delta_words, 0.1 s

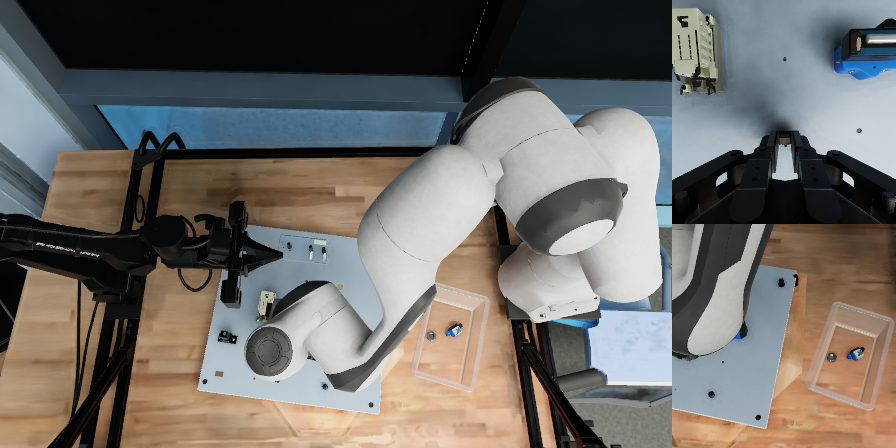R -80 1011 152, 3 99 16, 99 0 -16, 13. Camera 1070, 1 92 40, 100 -1 0

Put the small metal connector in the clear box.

R right 0 tipaway 0 close 13
